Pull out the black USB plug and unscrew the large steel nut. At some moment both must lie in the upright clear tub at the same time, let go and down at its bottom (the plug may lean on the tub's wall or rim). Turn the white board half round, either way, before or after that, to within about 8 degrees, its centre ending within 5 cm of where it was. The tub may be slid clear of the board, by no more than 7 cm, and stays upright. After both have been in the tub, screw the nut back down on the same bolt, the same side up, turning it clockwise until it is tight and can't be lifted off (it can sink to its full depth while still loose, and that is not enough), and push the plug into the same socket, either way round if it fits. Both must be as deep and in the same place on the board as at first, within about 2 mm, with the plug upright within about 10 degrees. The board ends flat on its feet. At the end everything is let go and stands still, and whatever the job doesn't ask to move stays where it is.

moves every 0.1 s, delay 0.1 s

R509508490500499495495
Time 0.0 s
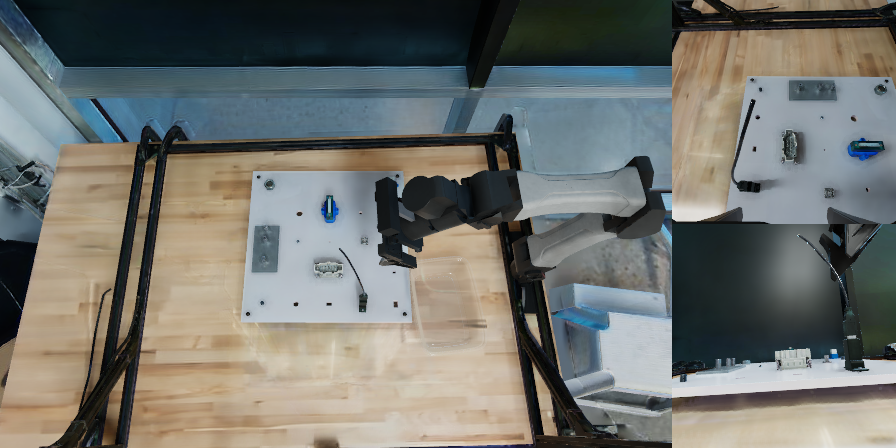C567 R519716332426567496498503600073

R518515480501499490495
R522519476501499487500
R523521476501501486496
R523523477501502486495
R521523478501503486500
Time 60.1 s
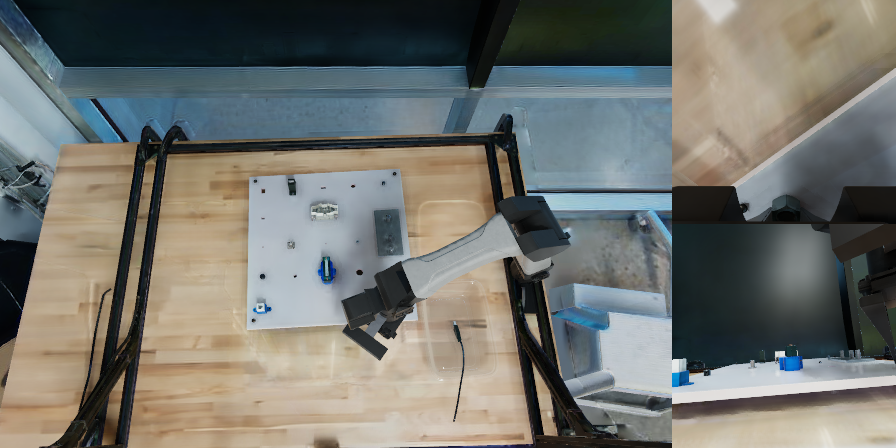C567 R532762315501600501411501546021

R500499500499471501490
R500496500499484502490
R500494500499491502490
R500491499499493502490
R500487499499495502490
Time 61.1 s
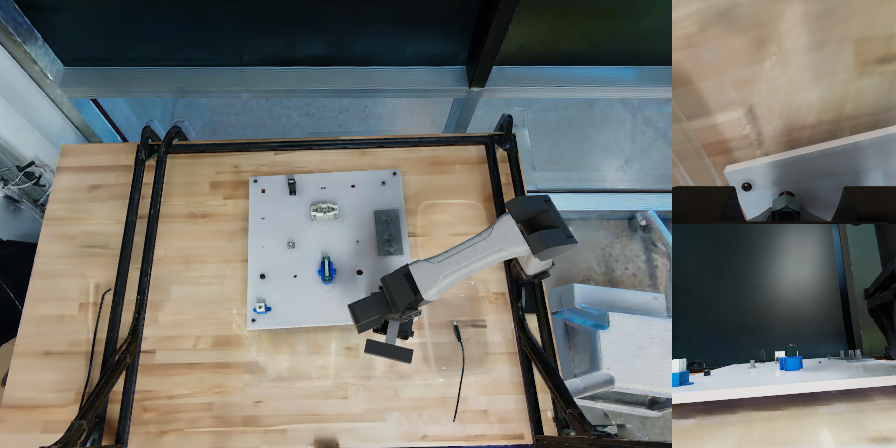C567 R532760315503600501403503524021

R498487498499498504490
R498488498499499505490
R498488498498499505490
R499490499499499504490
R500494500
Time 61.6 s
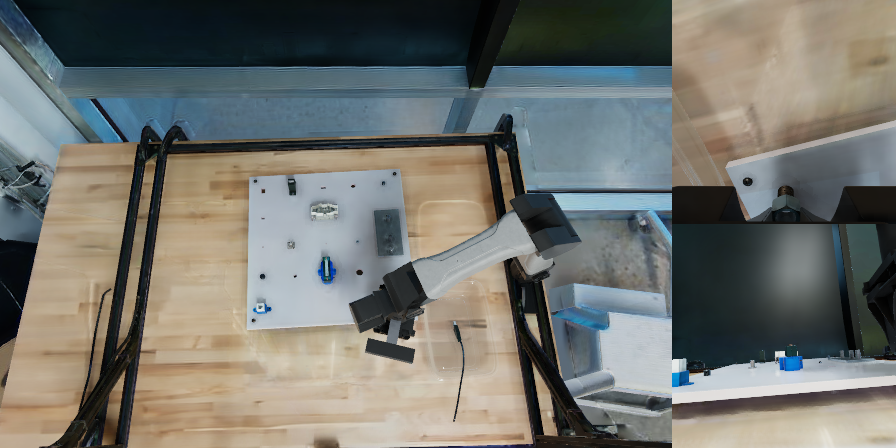C567 R531756315500600500403500523021

hold
hold
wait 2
R505487500
R509474499
R519474496
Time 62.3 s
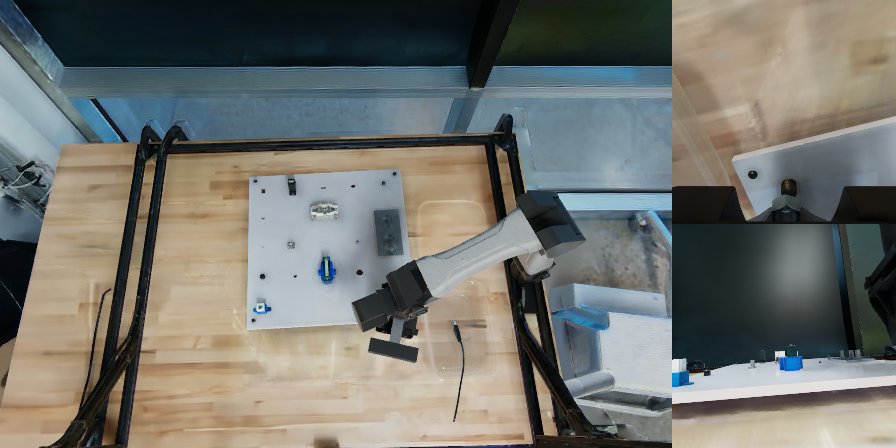C567 R535754315504600501402504522021

R524481493497501505490
R532492495498502502490
R542503498500503498490
R545507497500503497490
R545506497500504497490
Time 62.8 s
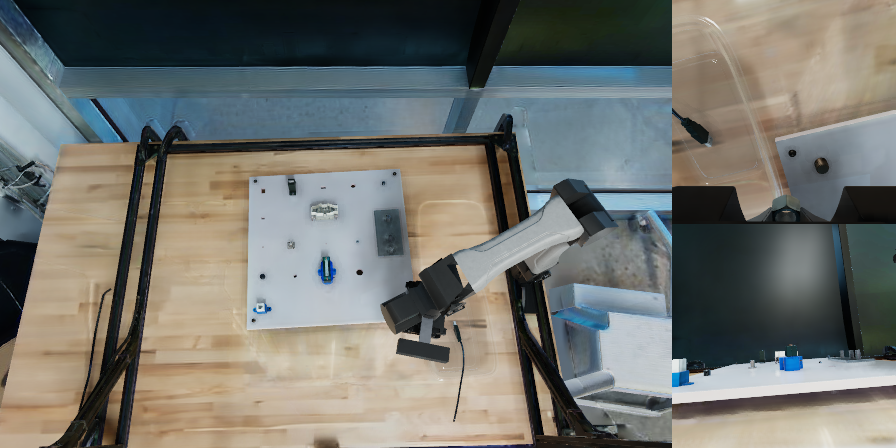C567 R547748313499600499402499518021

R544508496499504498490
R545512496499505498490
R537513497500505497490
R525523497499505498490
R516532498499505498490
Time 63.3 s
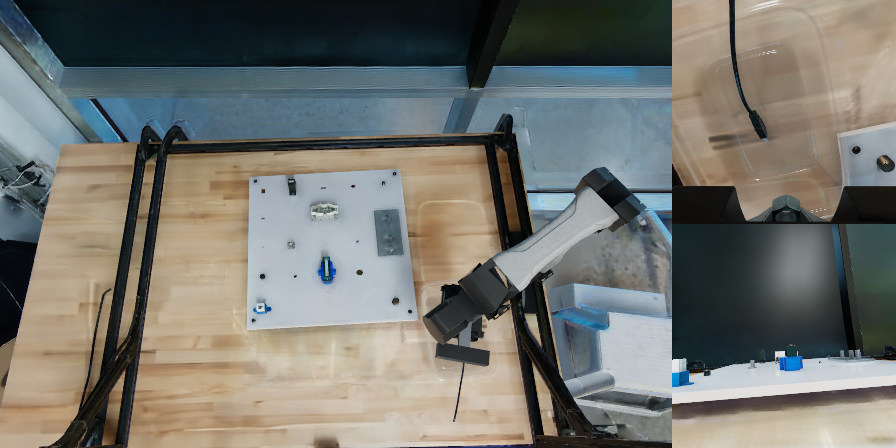C567 R561750311498600498402498518021

R514529500500505497490
R511527501501504497490
R506525499500504498490
R506525501500503497490
R507524502501503496490
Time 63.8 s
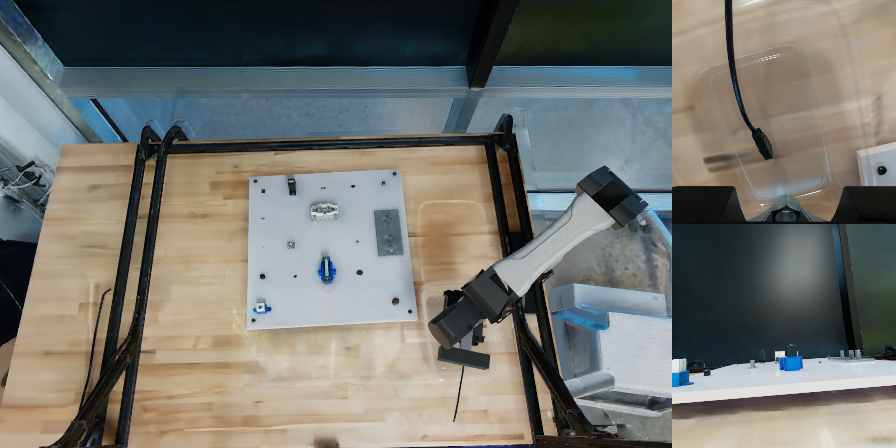C567 R563759311496600497402497520021

R507523502502502495490
R507518503502502495490
R507517502501503496490
R506517502501502496490
R506518502501502496490
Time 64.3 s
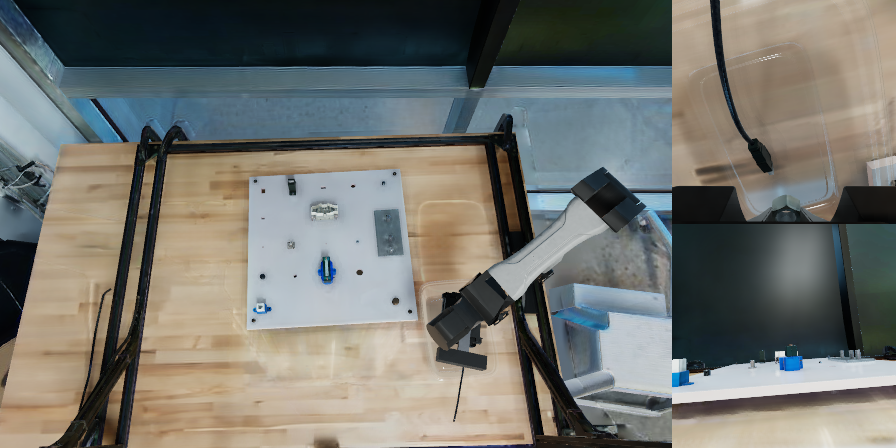C567 R563763311496600497402497520021

R507519502502502495490
R507517503501502495490
R507514503501502496490
R507512503501502496490
R506510502501502496490
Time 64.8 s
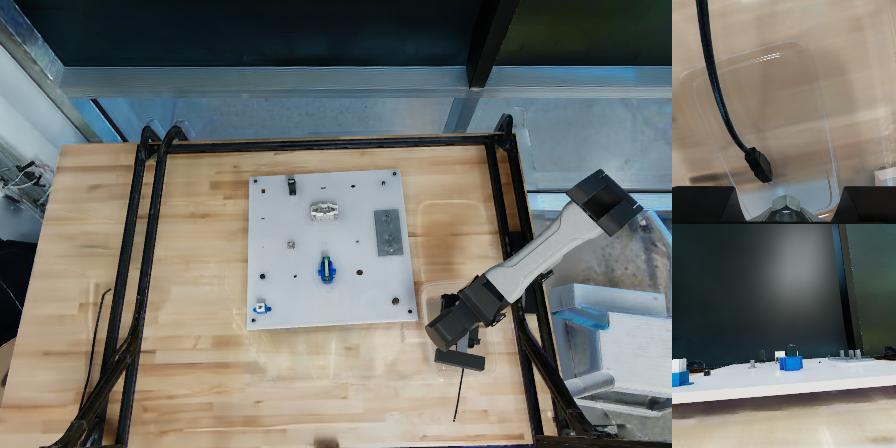C567 R563766311497600497402497520021

R506510502501502496490
R506510502501502496490
R506510502501502496490
R506508502501502497490
R504504501500502498490
R502502500
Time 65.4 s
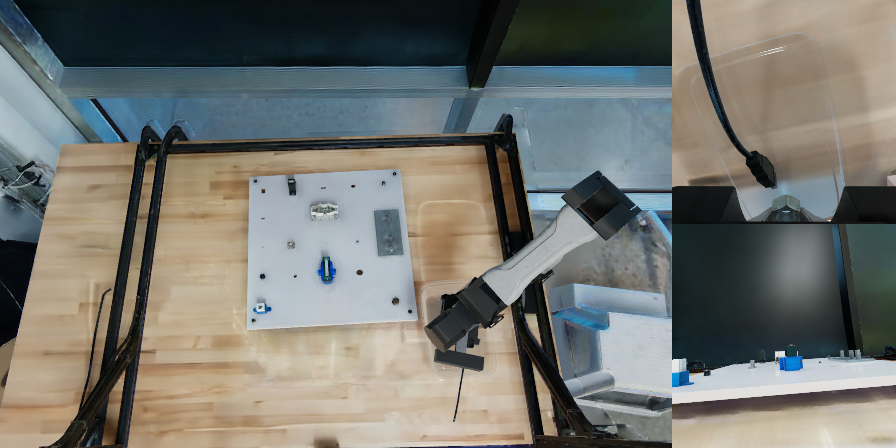C567 R564768312499600499402499521021

hold
hold
R500500500500500500516
R500500500500500500516
R500500500500500500516
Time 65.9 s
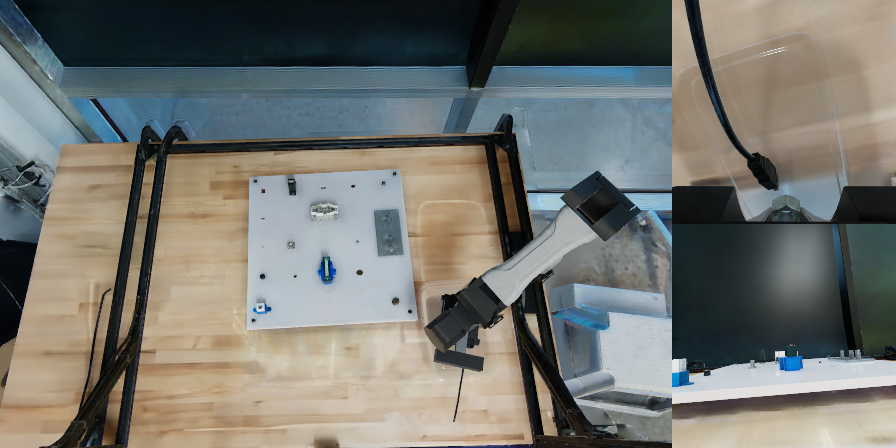C567 R564768312500600499402500521029

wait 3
R500496500
R500492500
R500485500
R498479499
R493480495498500503500
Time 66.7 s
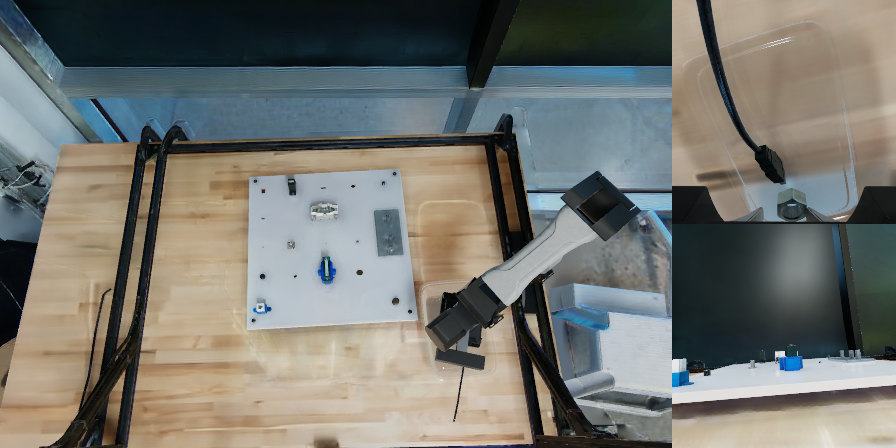C567 R567767313504600502402503522037

R489483492496500505500
R491487493497500504500
R493489495497500504500
R493489495497500504500
R493489495497500504500
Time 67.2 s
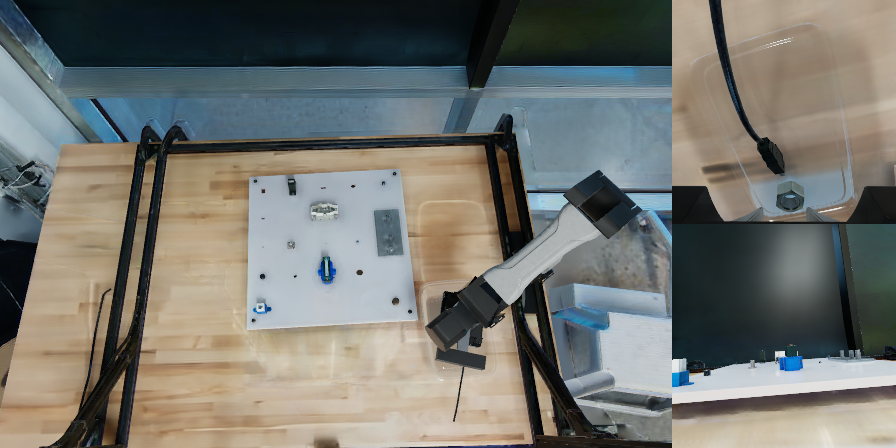C567 R566765312502600500402502522037

R493491495498500503500
R496495497
R499498499
hold
hold
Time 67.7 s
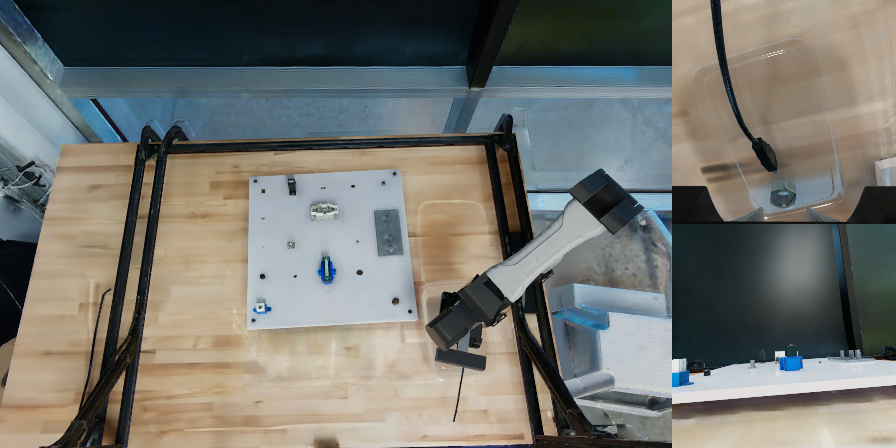C567 R564763311500600499402500522037

hold
R500504500
R499507500
R501510501
R501510501
R504513503501500498495
R506516504502500497495
R507518505502500497500
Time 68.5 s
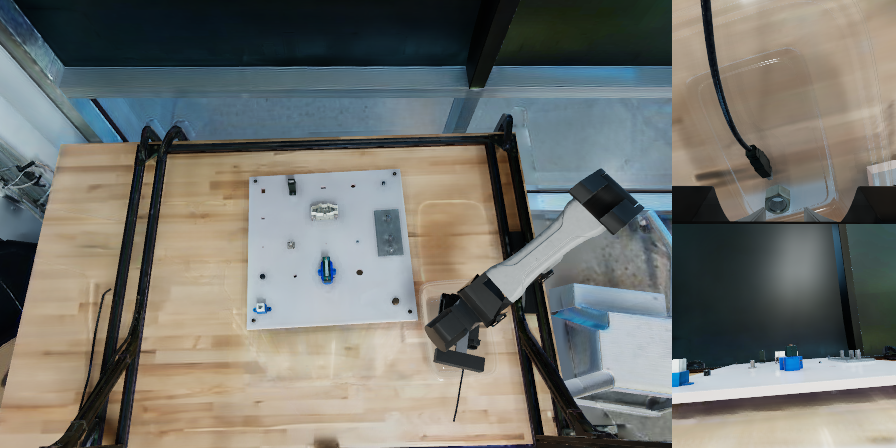C567 R562763310496600496402497522030

R509519506503500496500
R509516507503500496500
R509514507503500496500
R508512506503500496500
R508512506503500496500
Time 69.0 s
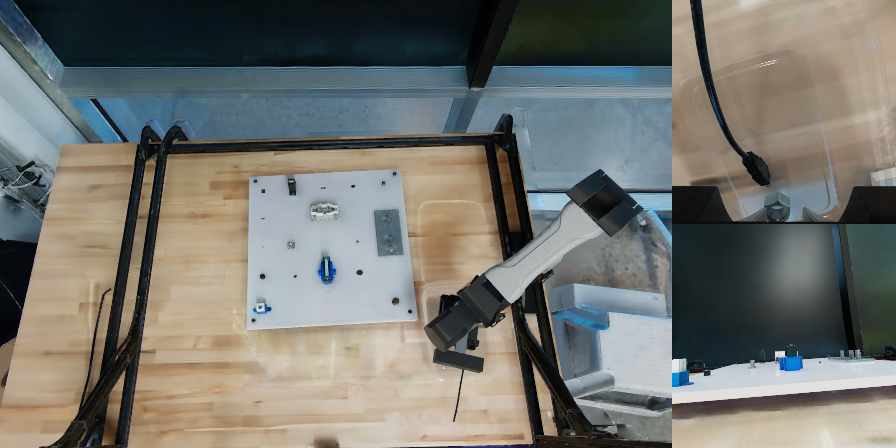C567 R562765310496600496402497522031

R508512506503500496500
R508512506503500496500
R507509505503500497500
R506507504502500497500
R506507505502500497500
R506507505502500497500
R506507504502500497500
R506507504502500497500
R506507504502500497500
R506507504502500497500
R506507504502500497500
R506507504502500497500
R506507504502500497500
R506507504502500497469
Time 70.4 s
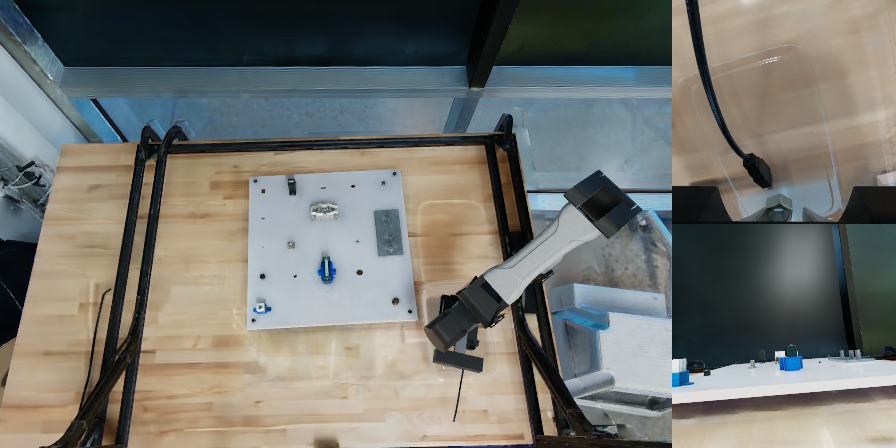C567 R563766310497600497402498522031

R506507504502500497469
R502507505503499499482
R499506506503498501500
R499506506503498501500
R499506506503498501500
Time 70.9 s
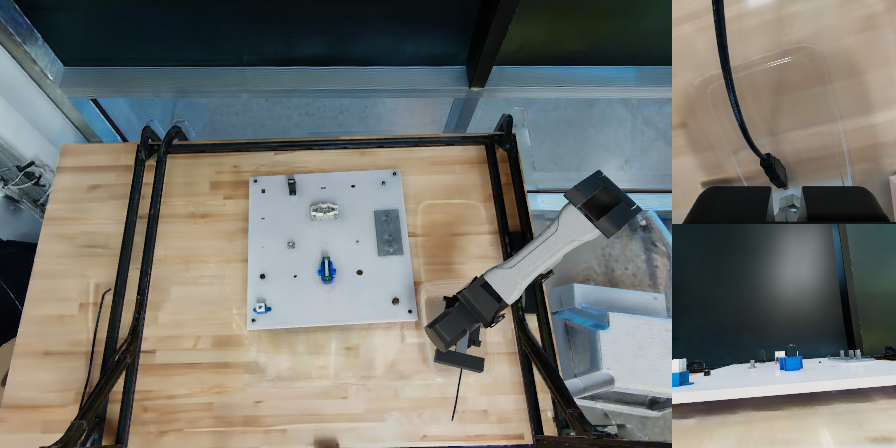C567 R565766310501600496403502523000

R499506506503498501500
R499506506503498501500
R499506506503498501500
R499506506503498501500
R499506506503498501500
R499506506503498501500
R499506506503498501500
R499506506503498501500
R499506506503498501500
R499506506503498501500
R499506506503498501500
R499506506503498501500
R499506505503498501500
R499498504503498501500
R499490503503498501500
R498486503503499501500
R496484502502499502500
R490485498500498504514
R488487497499498505510
R489489498500498505540
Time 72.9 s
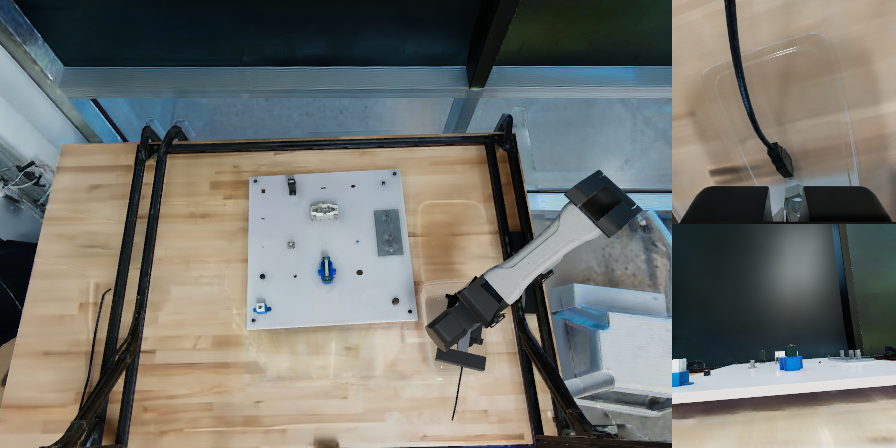C567 R566765311504600498403504524015

R490490498500498505529
R490490498500498505521
R490490498500499505500
R492491498499499504500
R495494499499499503500
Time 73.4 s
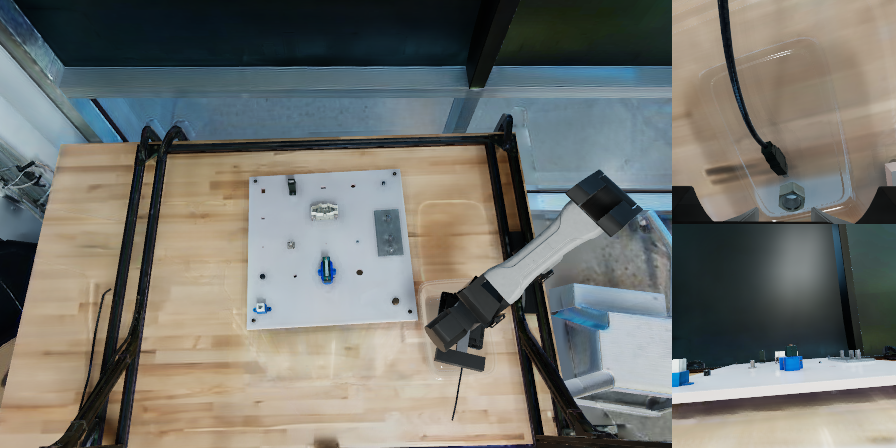C567 R565763311501600498403501523045

R498497500
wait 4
R500504501
R501508502
R502508503
R503511503
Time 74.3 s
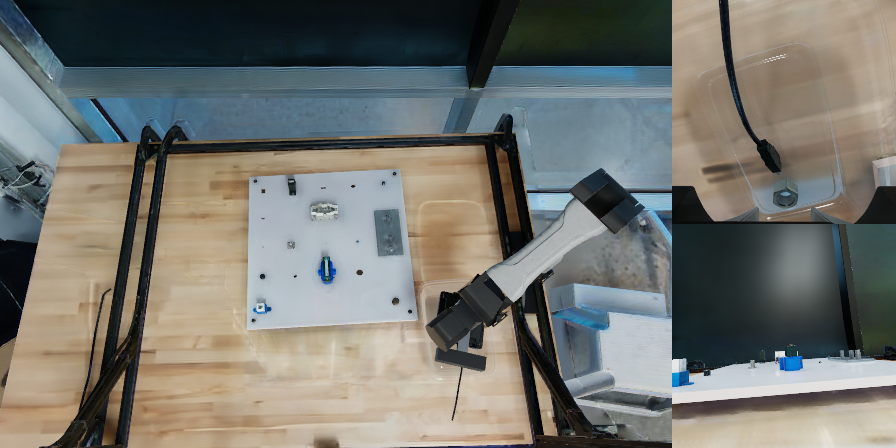C567 R563762311499600497402499522045

R505513505
R506515506
R507516506502500497500
R506517506502500497500
R507518506502501497500
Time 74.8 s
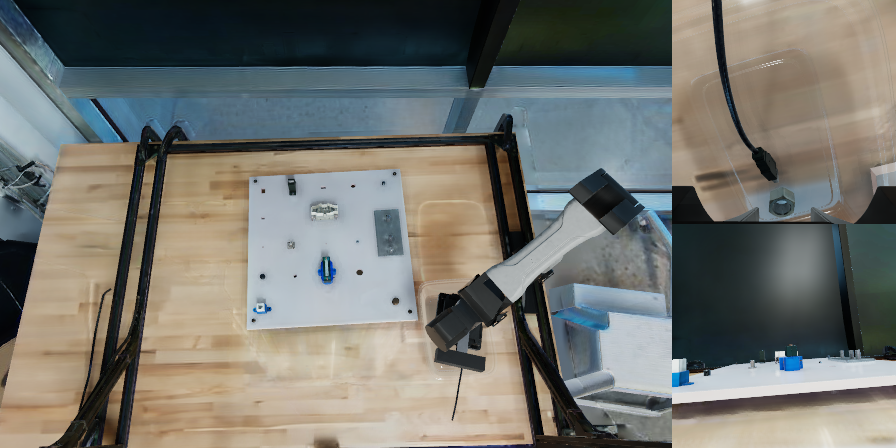C567 R563764310497600496402498521045

R508516507503501496500
R509514507503501495500
R508512507503501496500
R508511507503501496500
R508511507503501496500
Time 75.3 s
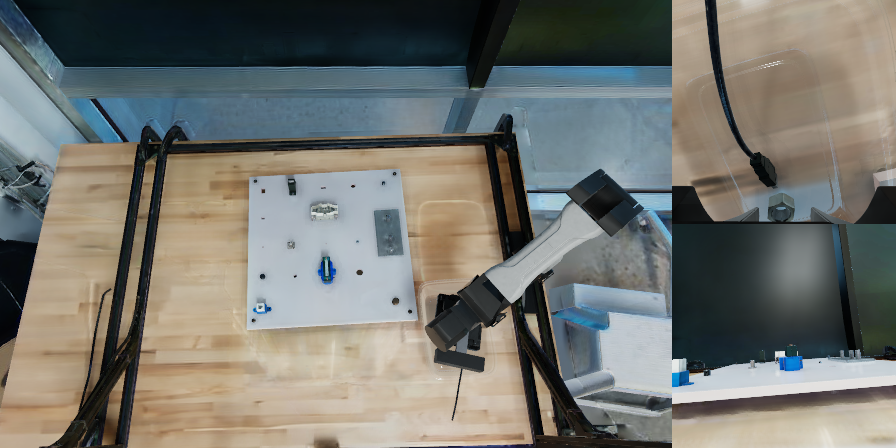C567 R563765310497600496402498521045

R508511507503501496500
R506509505502501497500
R503505503
R501502501
hold
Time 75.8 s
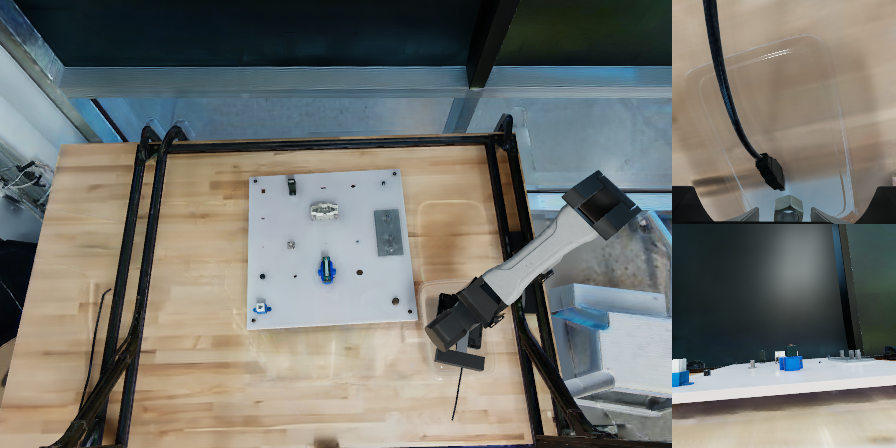C567 R565768312500600498402500521045

hold
R500501501500500500460
R500500500500500500460
R500500500500500500471
R500500500500500500480
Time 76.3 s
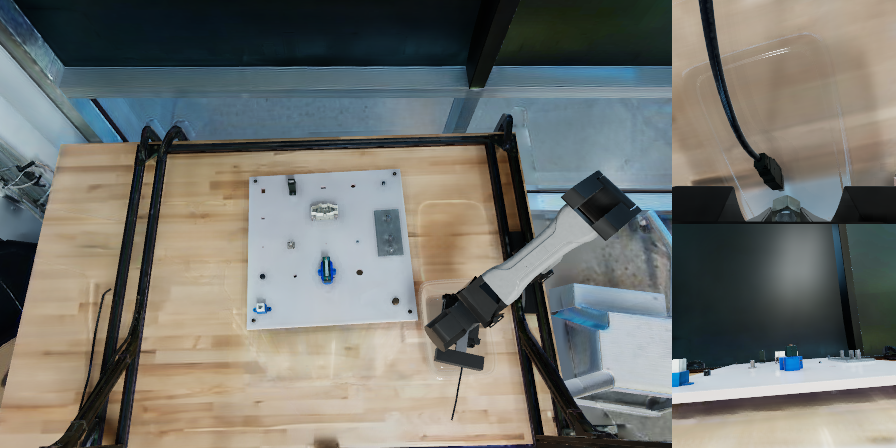C567 R565768312500600498402500522021

R500500500500500500480
R500500500500500500480
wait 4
R500482500
R500464500
R493450497
R480443491495500507490
R467454492495500507490
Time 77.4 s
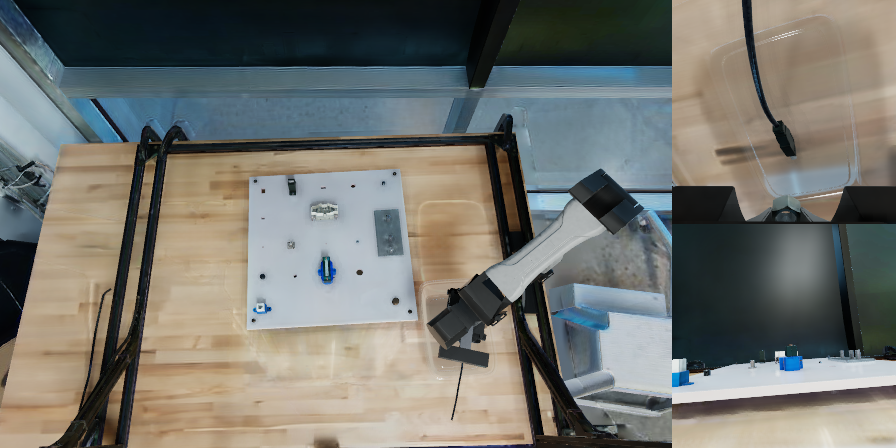C567 R566757313504600502403504522021

R459467496497499505490
R466480498498498504490
R466489500499497502490
R463492501500497502490
R457492501
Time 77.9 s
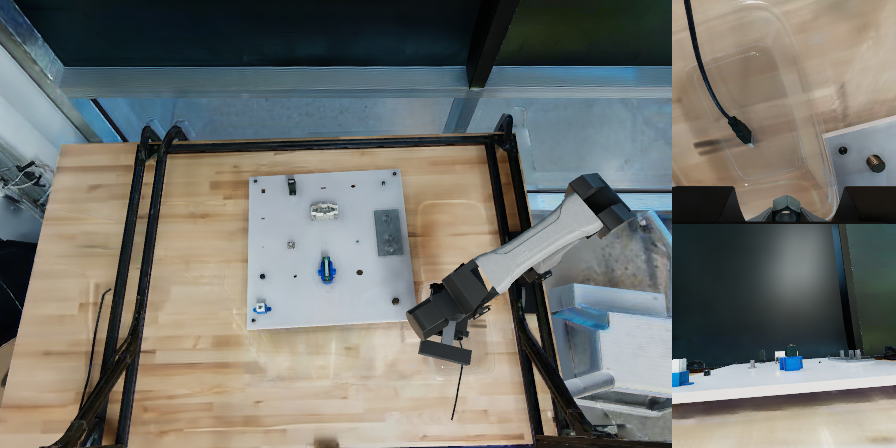C567 R553751313502600500403502524021

R455493501499497502490
R455493501499497502490
R459493501500497502490
R471493499500497502490
R478497499499497502490
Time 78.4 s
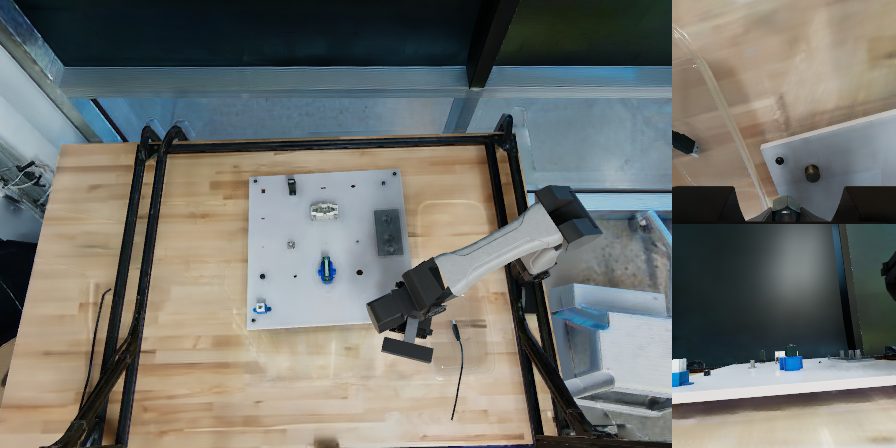C567 R538751314501600500403501524021

R482501500
R483503500
R485500498
R487499496499499503490
R489500496499499503490
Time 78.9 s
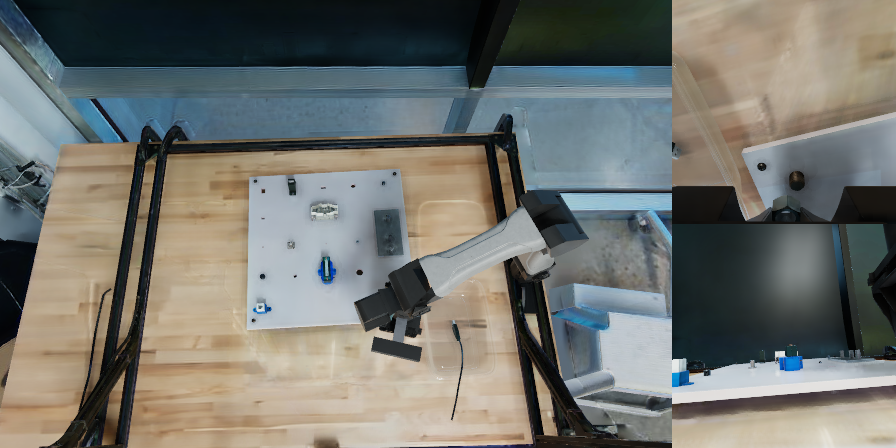C567 R534754315503600501403503523021

R490502496499499503490
R493504497
R495505498
R498507499
R501506500
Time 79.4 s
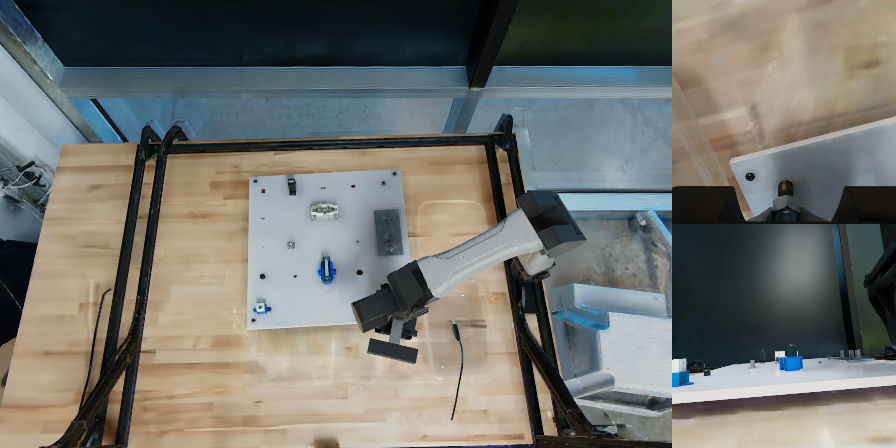C567 R531756314499600499403500522021

R501503500
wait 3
R499502500
R498504500
R498505500
R499506500
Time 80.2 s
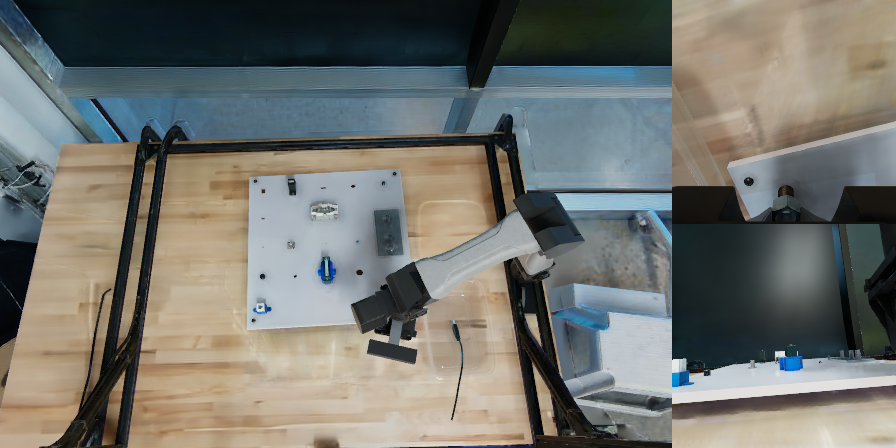C567 R531757314500600500402500522021

R500507500
R501508501
R501508501
R501510500
R499508498
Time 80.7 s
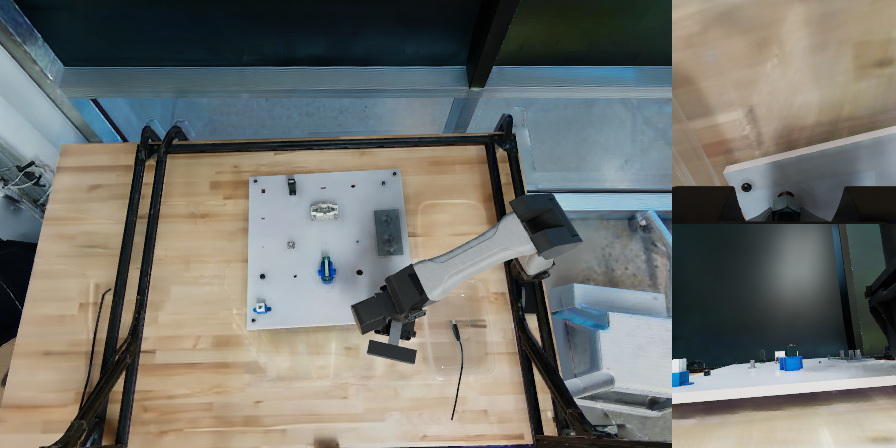C567 R531760315500600501402500522021

R499504498
R499501498
R499501498
R499500498
R499500498
R499500498
R499500498
R499500498
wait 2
R499500499499520501490
R499500499498540501490
R499499499498557500490
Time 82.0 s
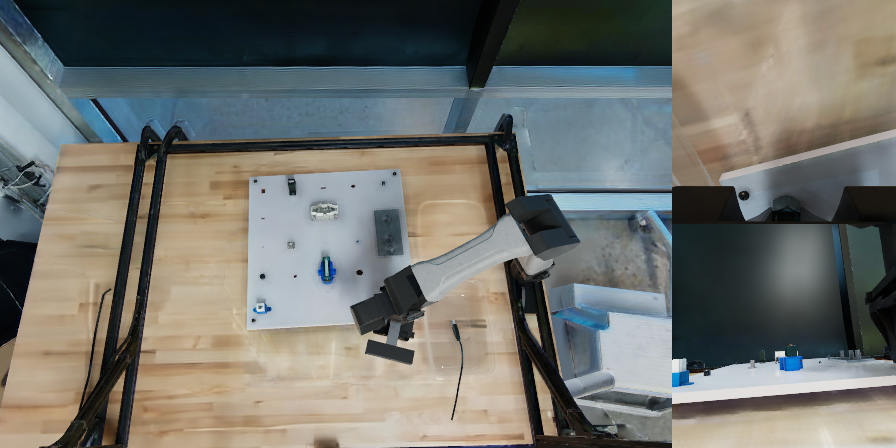C567 R531762315500600500406500533021

R499499499498566500490
R499499498499569500490
R499499498500571500490
R499499498500564500490
R499499498500557499490
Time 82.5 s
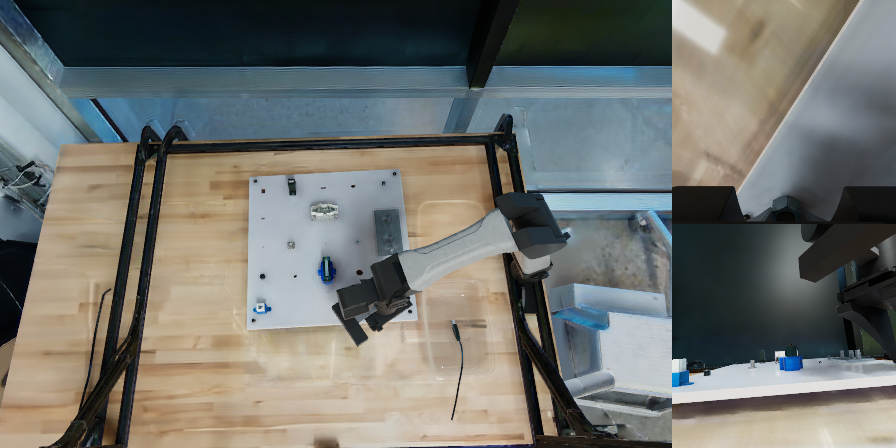C567 R531762315499600498458501591021

R499499498500546499490
R499499498500538499490
R499499499501526499490
R499499499501517499490
R499499499501512499490
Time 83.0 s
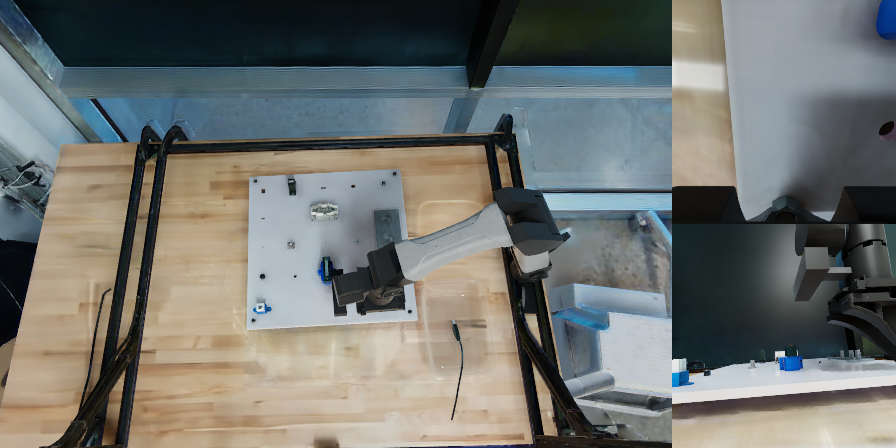C567 R531762315499600499493501600021

R499499499501511499490
R499499499501510499490
R499499499501510499490
R499499499500509499490
R499499499500508500490
